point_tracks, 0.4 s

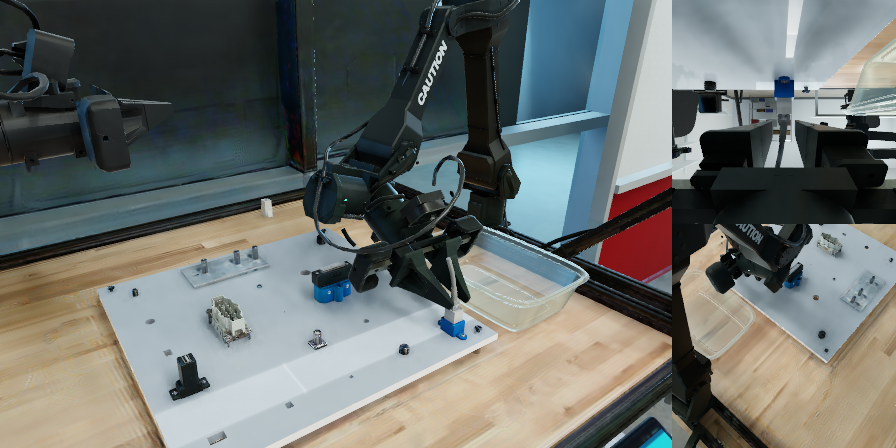R 138 86 604, 50 68 -53, 84 -22 50, 22. Camera 396, 0 -92 -40
0: (396.4, 227.0, 0.668)
1: (440.3, 302.4, 0.593)
2: (466.3, 291.9, 0.615)

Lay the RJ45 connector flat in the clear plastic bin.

0: (396.7, 227.4, 0.669)
1: (447.7, 299.9, 0.600)
2: (459.9, 295.0, 0.610)
